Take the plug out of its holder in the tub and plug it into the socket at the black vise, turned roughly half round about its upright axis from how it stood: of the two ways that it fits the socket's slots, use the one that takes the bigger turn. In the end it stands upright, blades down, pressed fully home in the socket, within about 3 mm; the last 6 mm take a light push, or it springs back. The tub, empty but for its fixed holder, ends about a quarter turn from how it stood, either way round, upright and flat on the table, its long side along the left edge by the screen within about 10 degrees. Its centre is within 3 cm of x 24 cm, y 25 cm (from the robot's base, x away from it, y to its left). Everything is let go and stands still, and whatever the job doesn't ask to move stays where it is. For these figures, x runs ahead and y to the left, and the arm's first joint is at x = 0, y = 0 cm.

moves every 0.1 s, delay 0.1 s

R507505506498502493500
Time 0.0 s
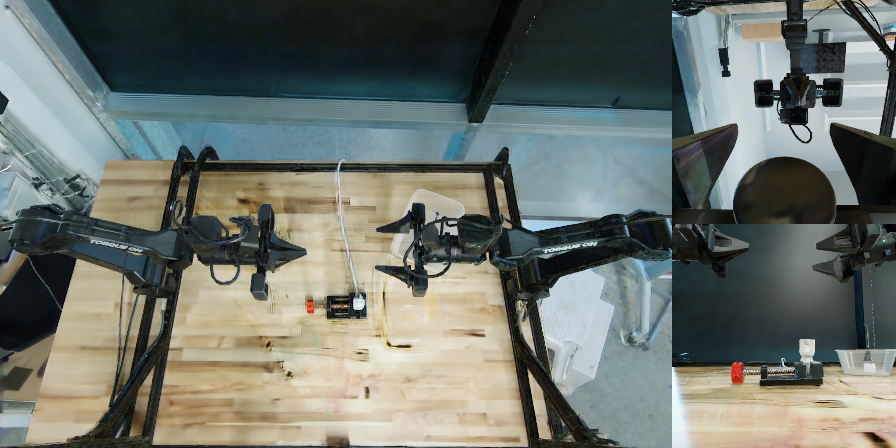C565 R521696330401513506493495400080

R514511512495505486500
R517514516494506483492
R518516516493506482492
R518514516493506482491
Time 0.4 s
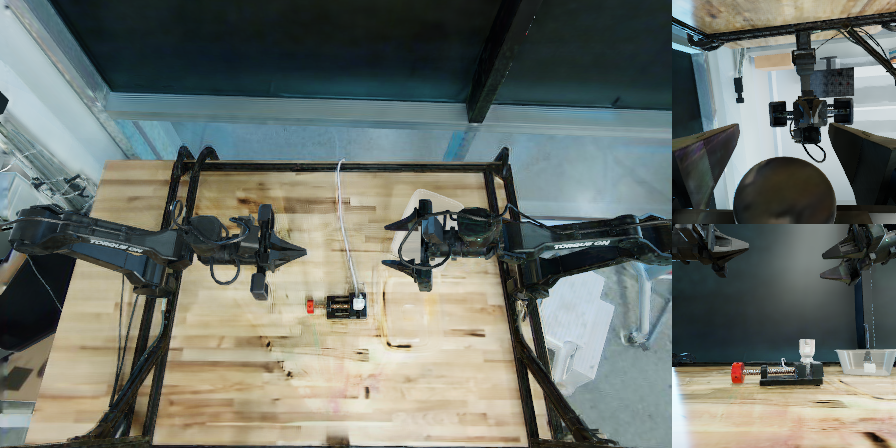C565 R527701335406533511485491402073

R519514516494506482495
R519514516494507482493
R519514515494507482495
R518514515493506482493
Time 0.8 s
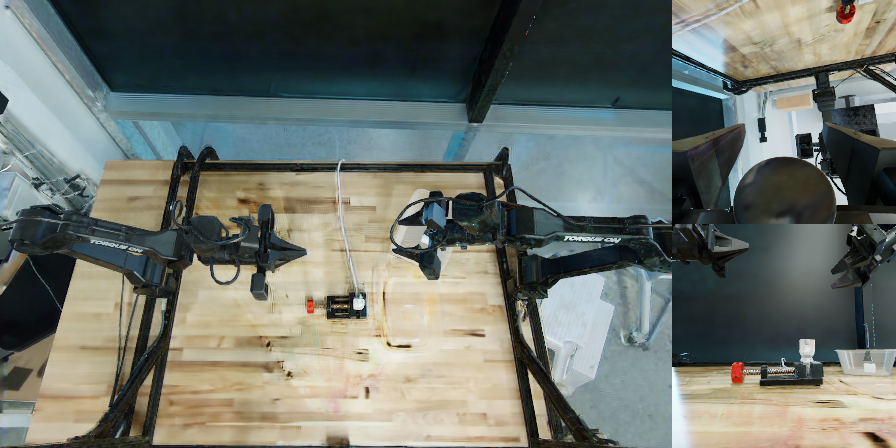C565 R534706341417554515475487404066

R518515515493506482495
R519514515493506483493
R519514515494506482495
R519514516494506482493
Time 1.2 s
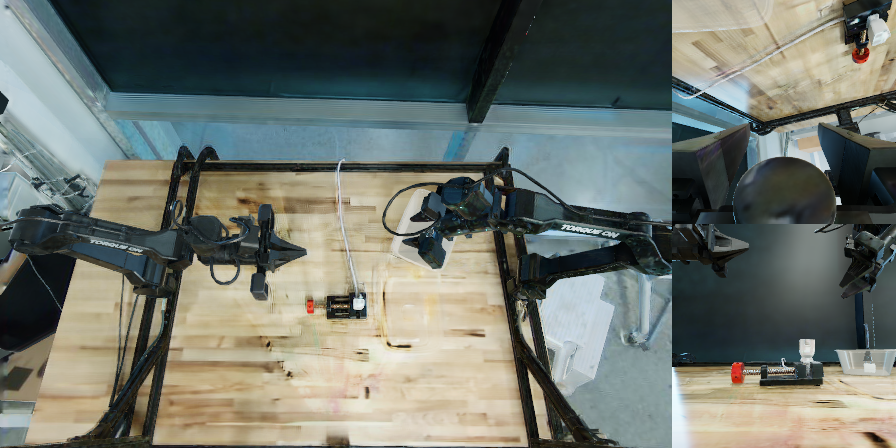C565 R542711347434574515463486408058

R519514515493506482495
R519514515493506482493
R519514515494507482495
R520514515494506482493
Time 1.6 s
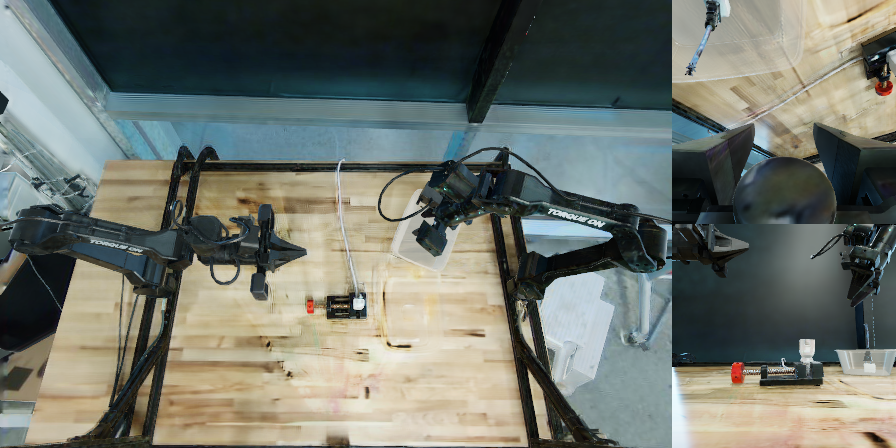C565 R551717352455589512452488413050

R519513516494506482495
R512508510496504489500
R510507508497504491495
R511508509497504490495
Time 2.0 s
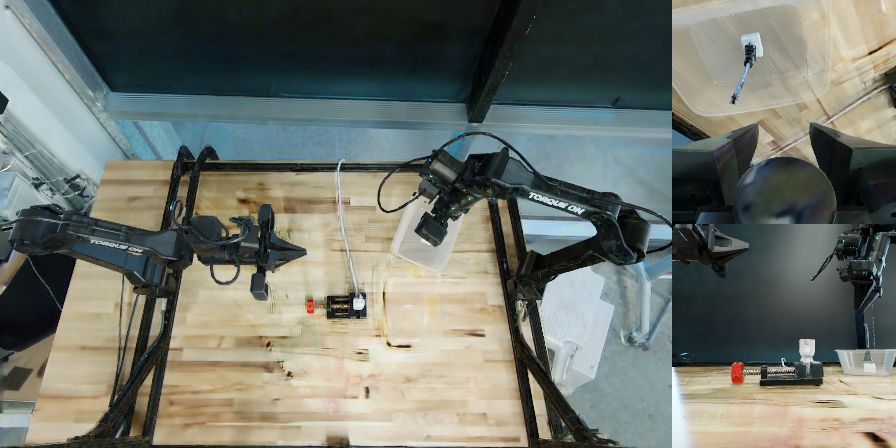C565 R557721357474596508444492417043

R512509510496504489500
R508505506497502493500
R506504504498501494495
R506504504498502494495
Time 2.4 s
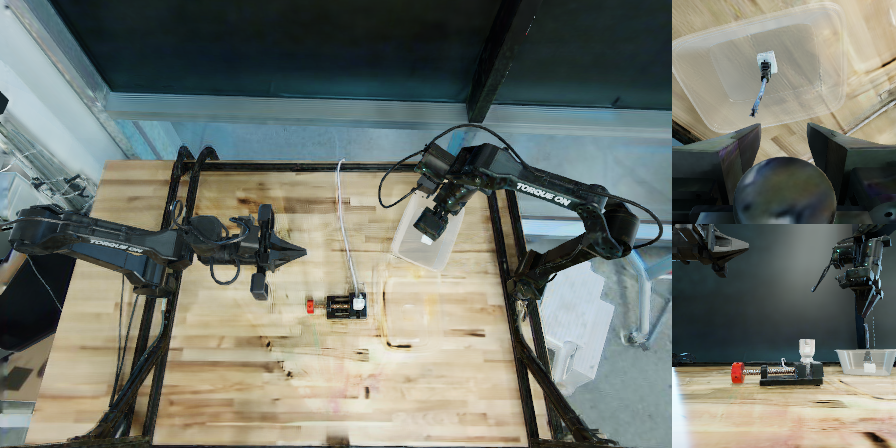C565 R561723360486599504440495420039

R506505505498502494500
R505504505499502495500
R504504504499501496500
R505504503498501496500
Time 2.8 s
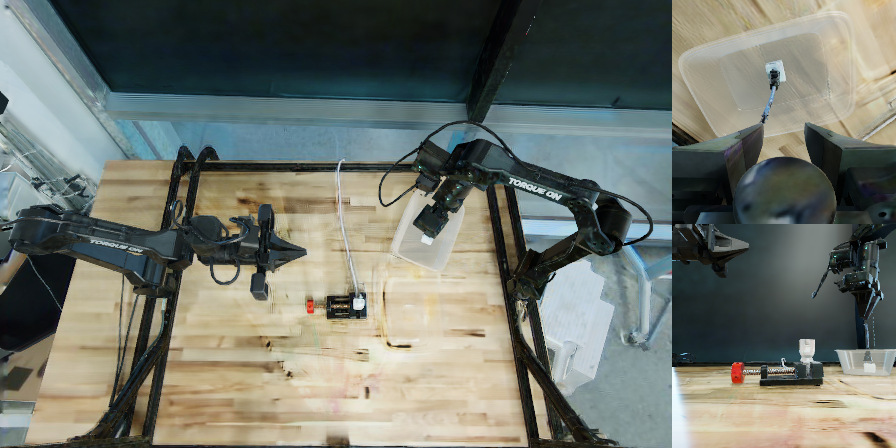C565 R563725361493600502438497422035

R505504504498501496500
R504503503499501496500
R502501502
hold
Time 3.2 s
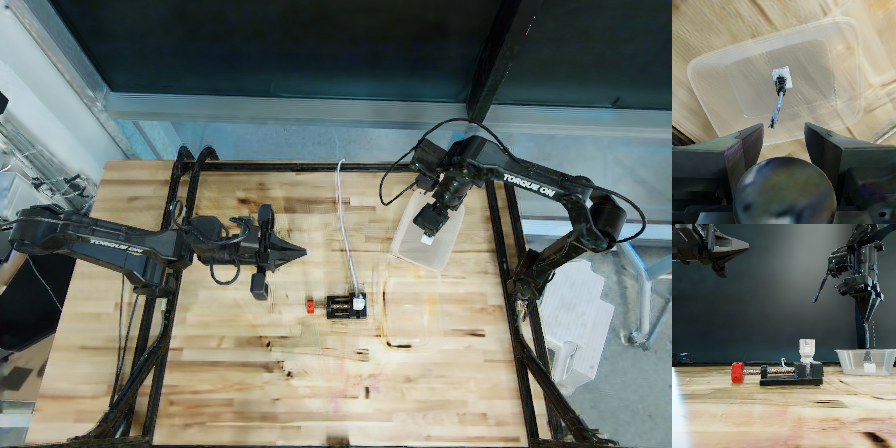C565 R565725362498600501437499423035

hold
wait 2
R501512500
R501524499499500499500
R501531500499501499493
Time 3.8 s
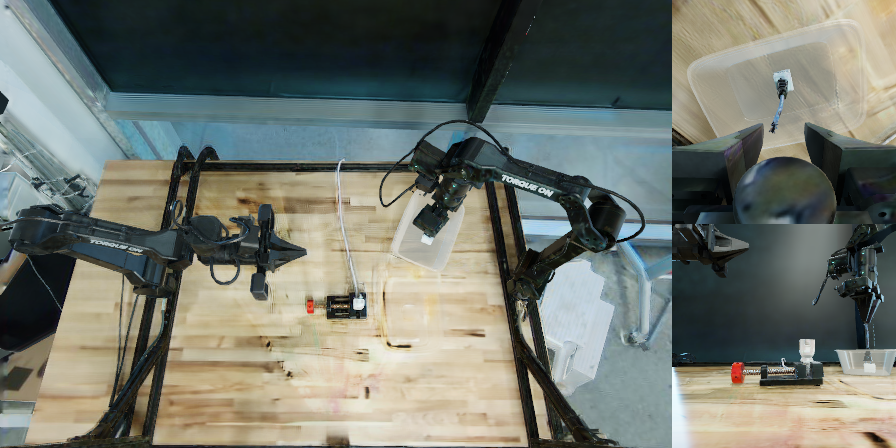C565 R565728362498600500437499423035

R500530500499500500493
R501527499
R500515500
R500512500500500500494
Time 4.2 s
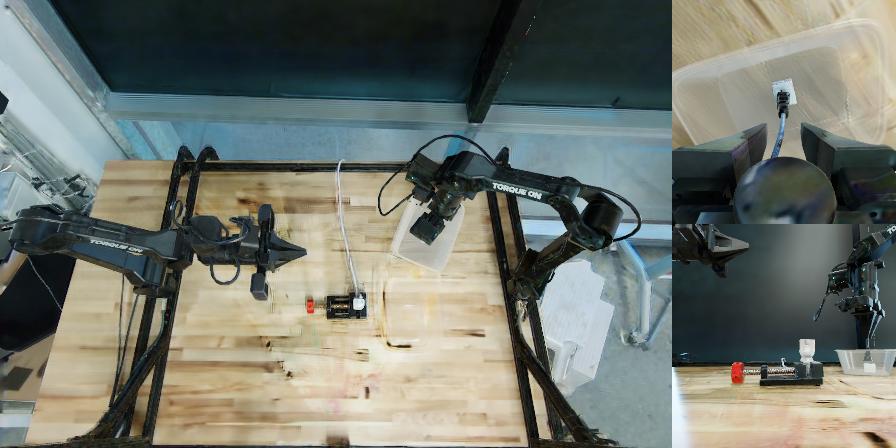C565 R566740362499600500436499423029

R499512501500500500494
R500513500
R500511500
R500507499
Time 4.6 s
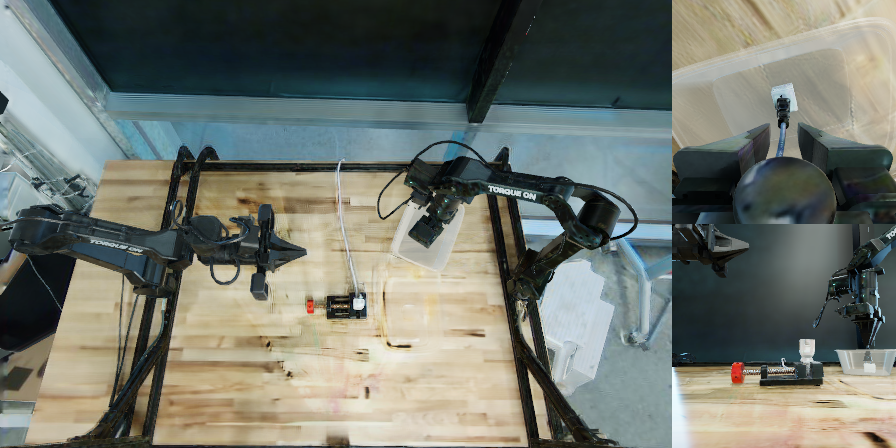C565 R566744362499600499436499423024

R500505500
R500505500
R500506500
R500507500
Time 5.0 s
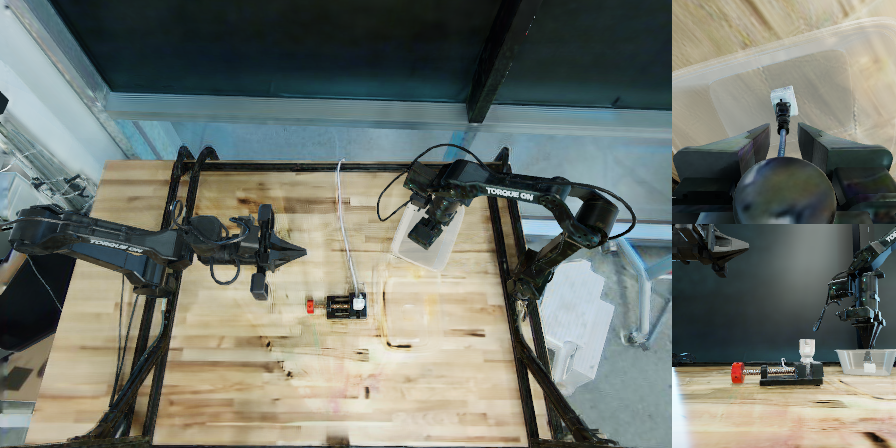C565 R566746362499600499436499423024

R500506500
R501504500
R501502500500501500477
R500501500500500500477
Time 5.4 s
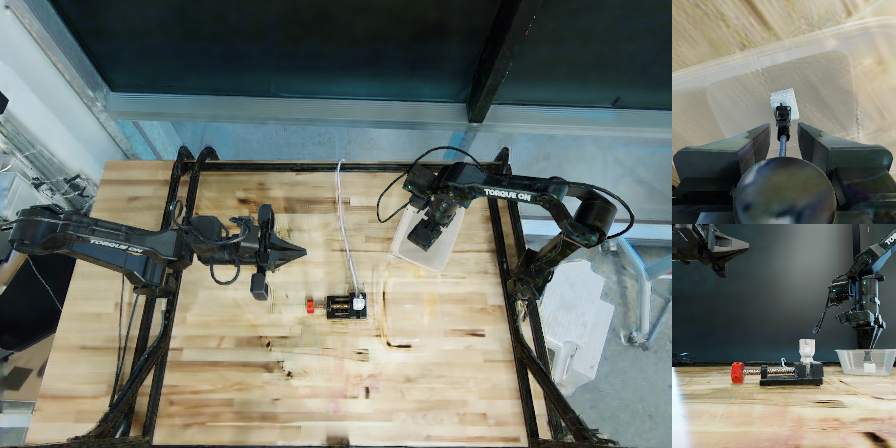C565 R566748362499600499436499423018

R500500500500500500488
R500500500500500500491
R500500500500500500491
R500500500500500500491
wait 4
R500492500
R500485500
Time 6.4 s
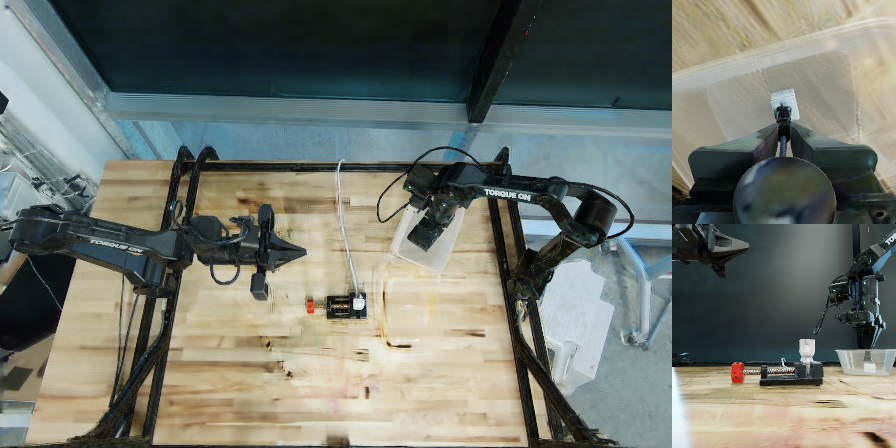C565 R566748362499600500436499423010

R496473495500492500491
R491464491501483500491
R484459484501479499491
R479457479500479499491
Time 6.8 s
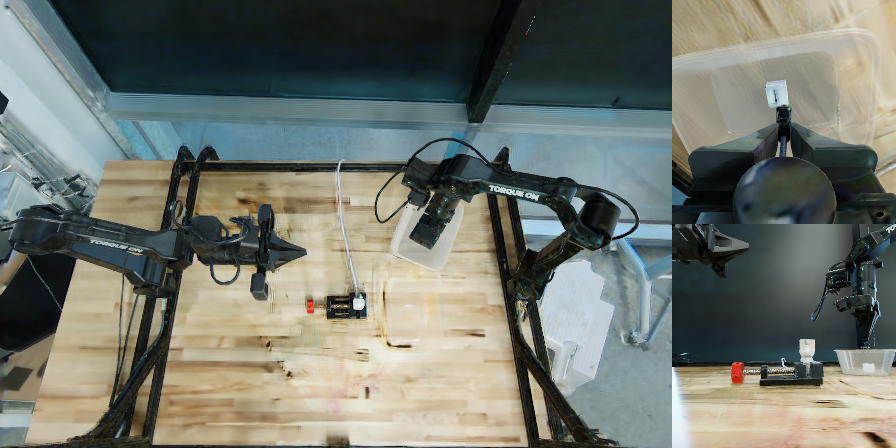C565 R562735359500600500452500412010

R475471475500482500491
R475488473500484500491
R475497473500486499491
R485498484500492500491
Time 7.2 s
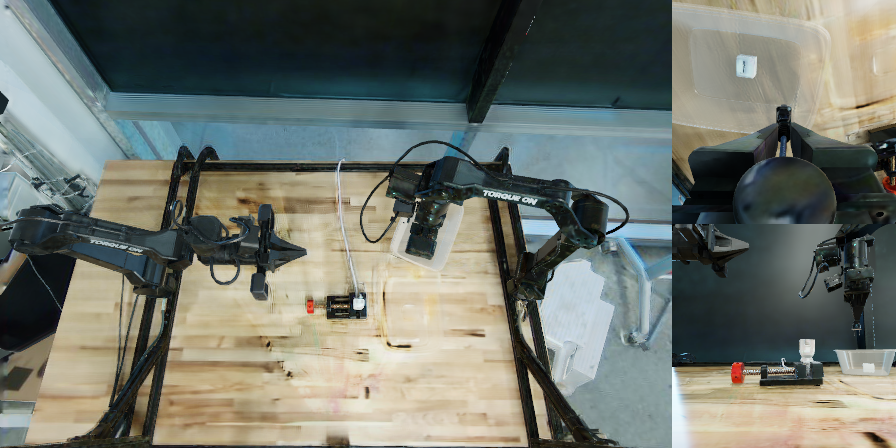C565 R552727350500600500471500404010

R485499484500492500491
R479500479500489500491
R473499473501486500491
R485499484500492500491
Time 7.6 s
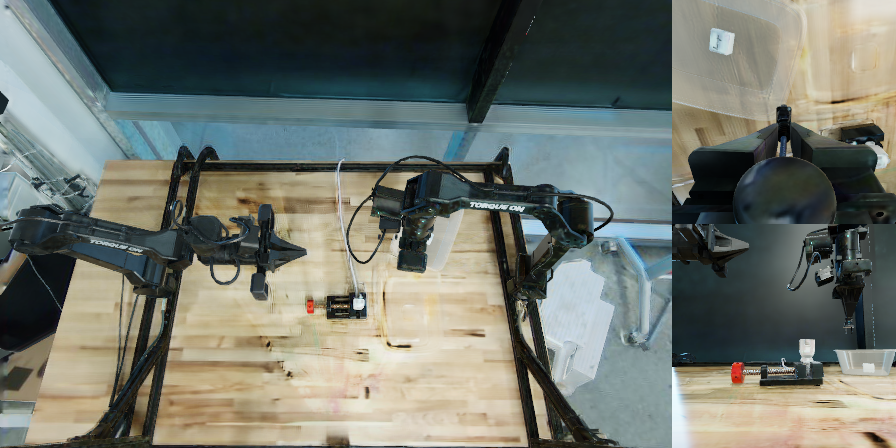C565 R543727341500600500487500401010

R485500484500492499491
R480500479500489499491
R474500473500486499491
R484499483500491500491
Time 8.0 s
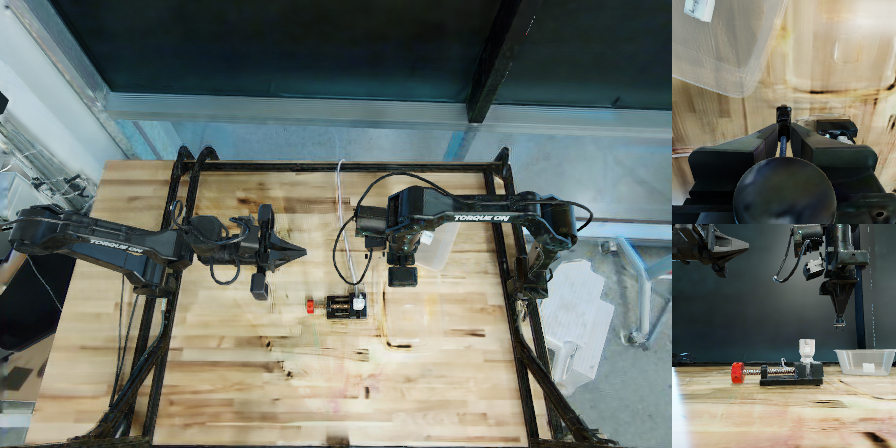C565 R536727335501600500499500400010

R484499483500491500491
R479500479500489500491
R474499473500486500491
R485499483500491500491
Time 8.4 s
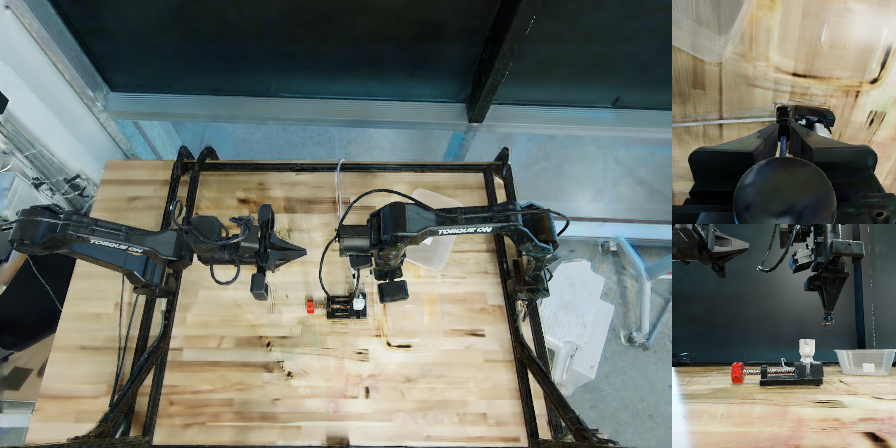C565 R526727325501600501516500401010

R487499487500492500491
R486499486500491500491
R484499484500491500491
R488500487500492500491
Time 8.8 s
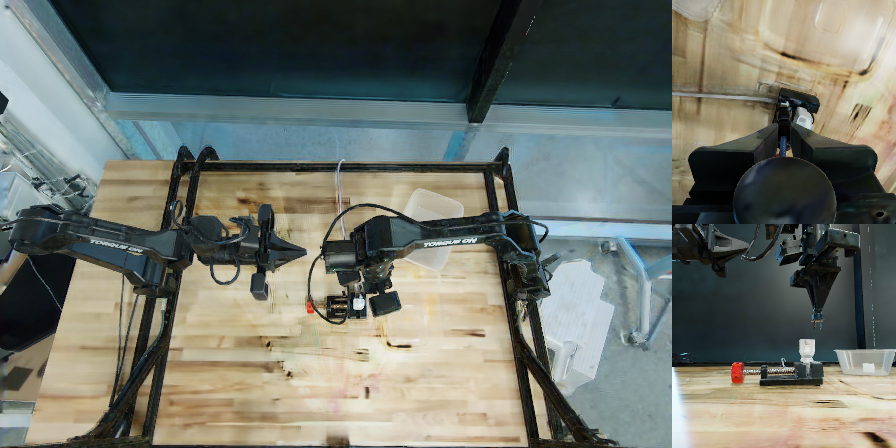C565 R521727320502600501526500404010

R490500490500494500491
R492500492500493499491
R494500493500493499491
R495499495500493500491
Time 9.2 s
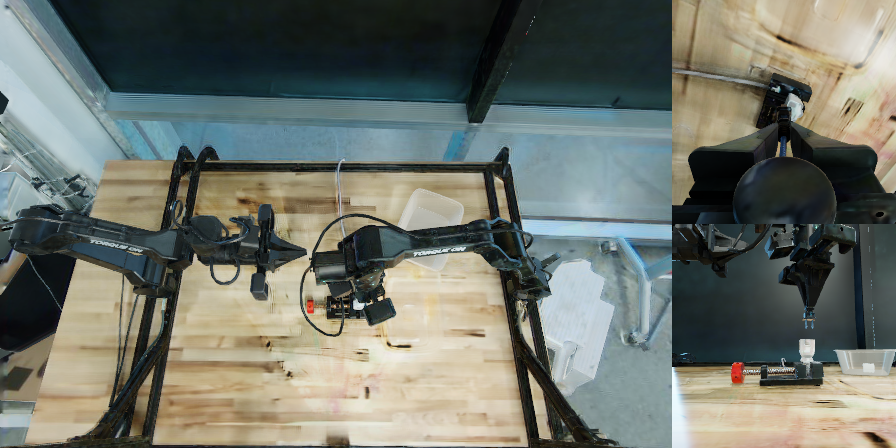C565 R517728316503600501537500407010

R496499496500495500491
R496500495500495500491
R496500495500494500491
R496500495500494500491
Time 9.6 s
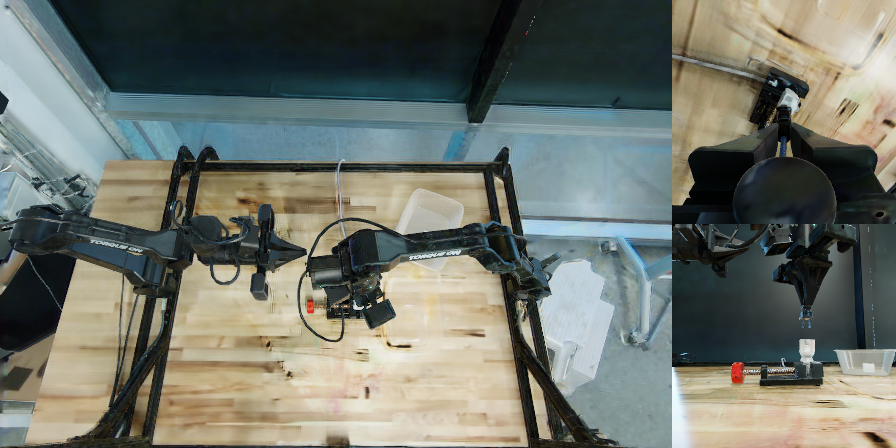C565 R515728314502600501543500410010

R497499498500497500491
R499499499500481500491
R501500500501464500491
R501500500501454500491
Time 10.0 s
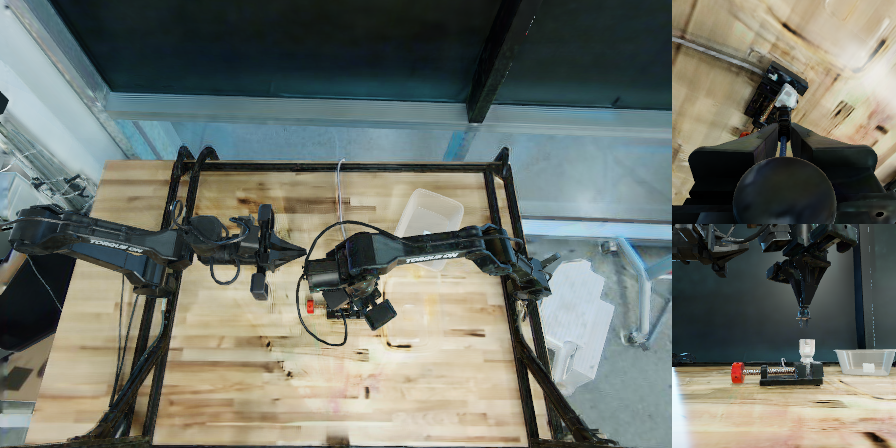C565 R514728313502600501566499425010

R500500499501454500491
R500499500500454500491
R500499500501454500491
R500499500501473500491
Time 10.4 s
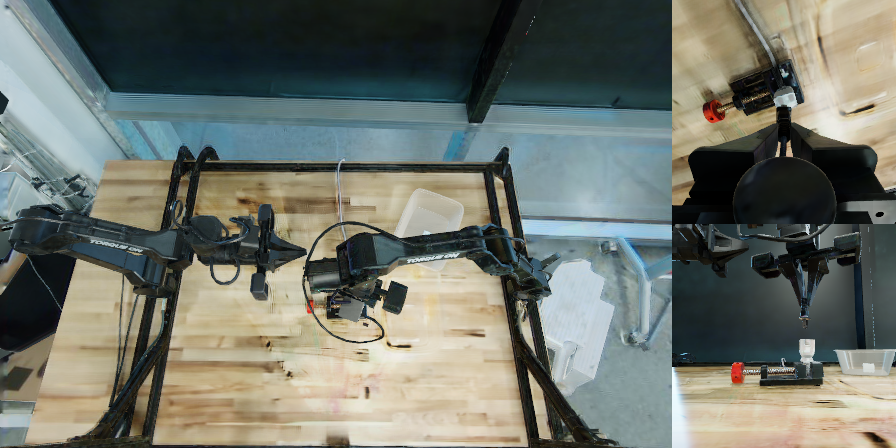C565 R514728312502600502598499479010

R500499500500491500491
hold
hold
hold
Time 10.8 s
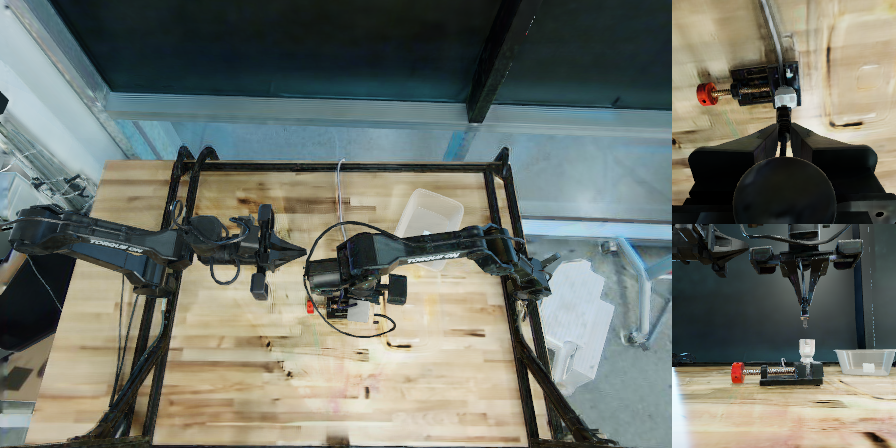C565 R513728312501600502599499487010

R500500500500479500491
R501500500501458500491
R500500500501447500491
R500499500501447500491
R500500501501447500491
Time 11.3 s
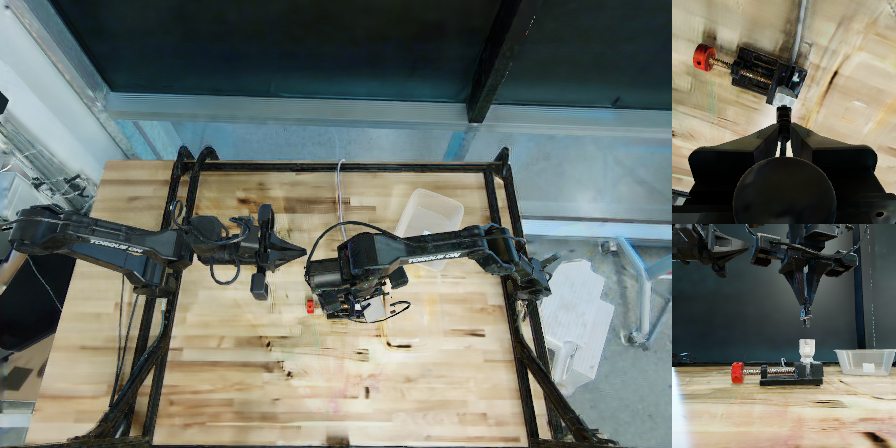C565 R514728311501600502591499541010

R500500501501447500491
R500499501501447500491
R500499500501447500491
R500502499501465500491
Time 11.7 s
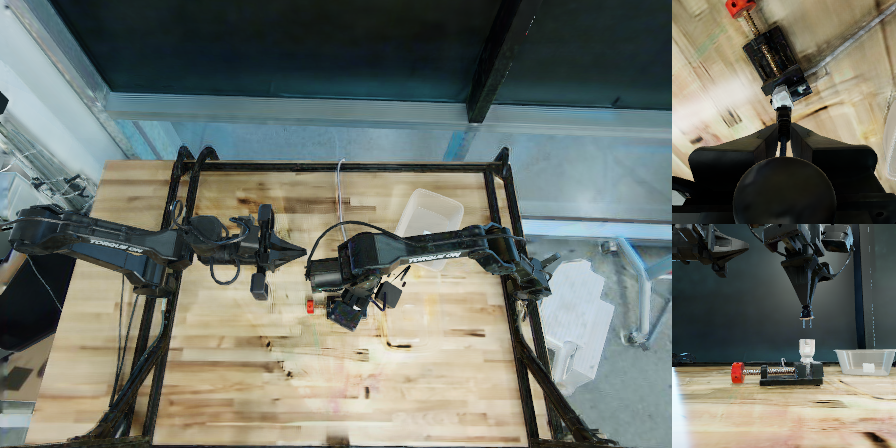C565 R515728310500600501531499595010

R501505499500484500491
R501506500500494501491
R500506500500493501491
R501506500500493501491
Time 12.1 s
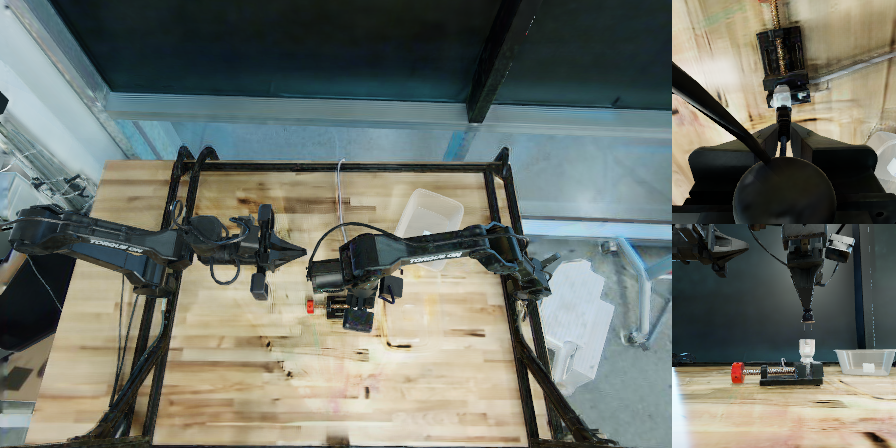C565 R515730310499600501515499599010

R501505500499494501491
R501503500500497500491
hold
hold
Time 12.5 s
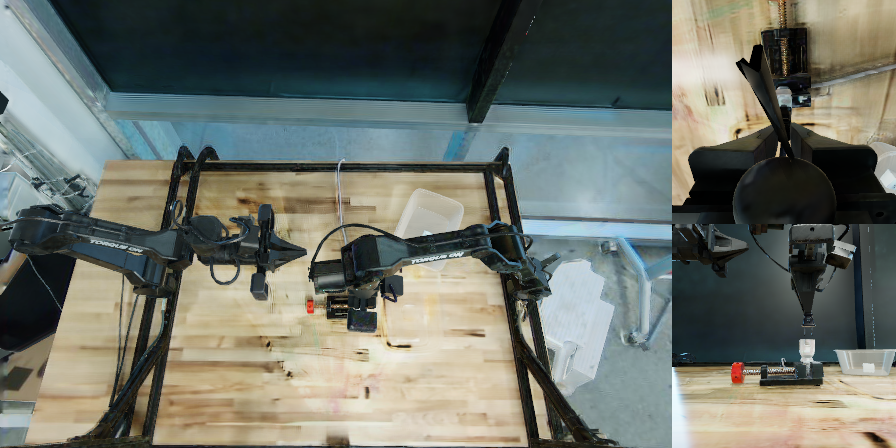C565 R516731310498600500508500600010

hold
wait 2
R498502500500496500491
R497504500500492500491
R498504499500493500491
